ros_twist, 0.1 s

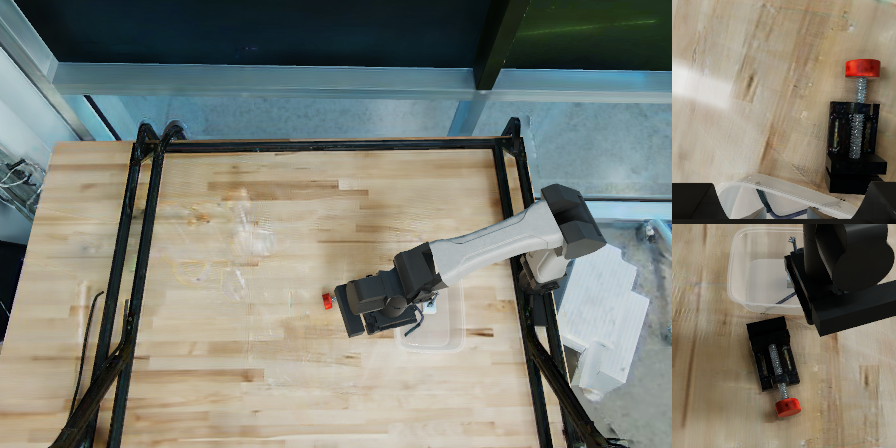R 319 84 90, 19 8 -98, 28 -96 -2, 35. Camera 446 316 1076, -1 -40 -92, -100 1 0

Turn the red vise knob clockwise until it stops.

twist: {linear: {x: 0.115, y: -0.055, z: -0.011}, angular: {x: 0.46, y: -0.22, z: -0.08}}
gripper: {position: 0.041}
